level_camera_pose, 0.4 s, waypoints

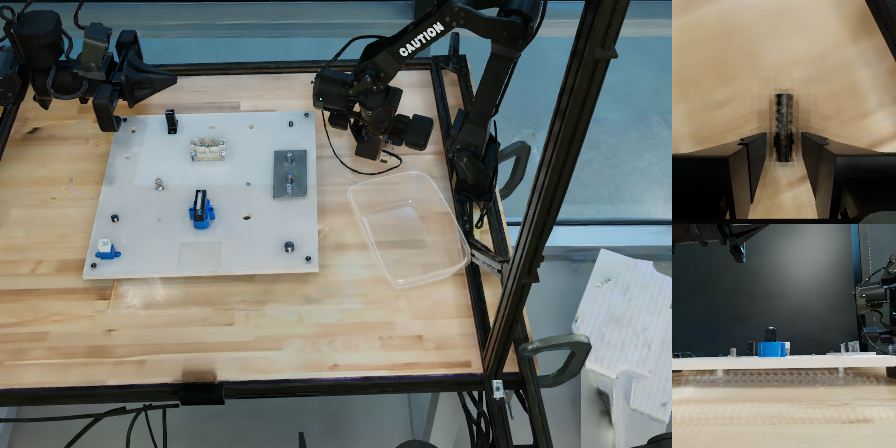R 93 998 1059, 16 90 41, 93 0 -37, 25. Camera 1015, 0 76 64, 100 0 0
R523749515516590541593500463025

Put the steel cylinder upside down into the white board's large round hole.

R522749513525571566593502463026
